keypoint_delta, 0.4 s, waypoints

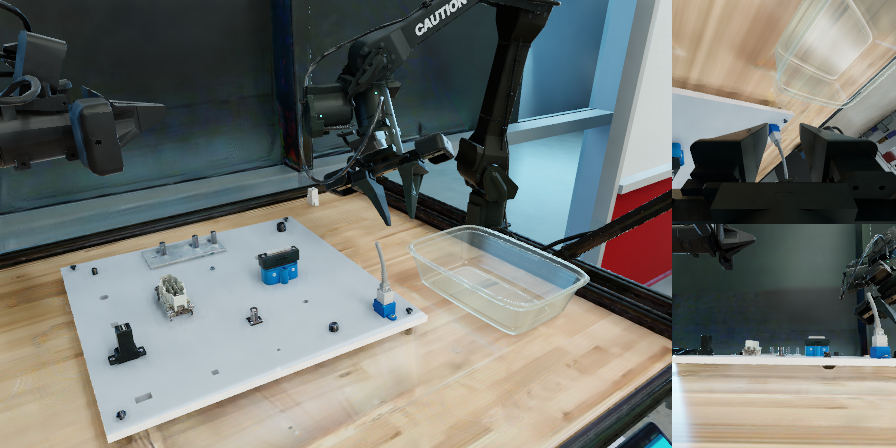R 90 290 701, 20 77 -60, 87 -43 -26, 32. Camera 402, 0 40 92, 100 0 0

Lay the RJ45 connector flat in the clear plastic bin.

R462525474516455448532465490
